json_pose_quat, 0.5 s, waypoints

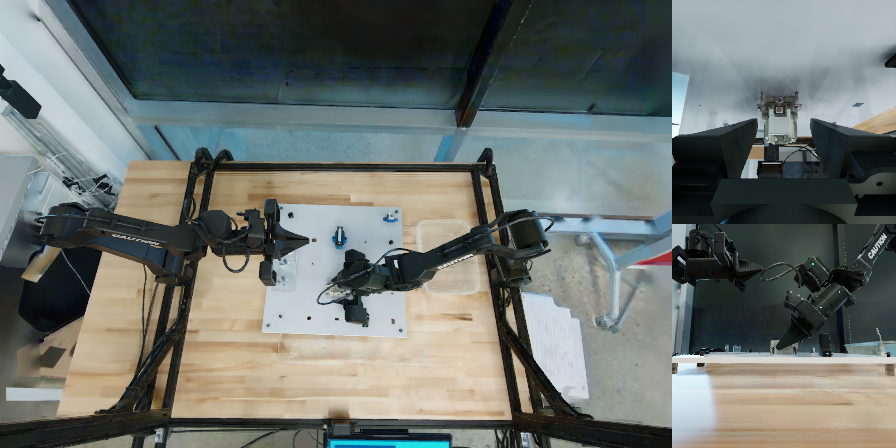R 474 52 49, 73 0 -68, 1 100 1, 53. Camera 473 297 1017, 0 -42 -91, -100 -1 0
{"arm": {"position": [0.474, 0.052, 0.049], "rotation": [0.397, 0.004, 0.918, 0.003], "gripper": 0.053}}

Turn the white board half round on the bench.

{"arm": {"position": [0.476, 0.050, 0.043], "rotation": [0.398, 0.007, 0.917, 0.001], "gripper": 0.044}}
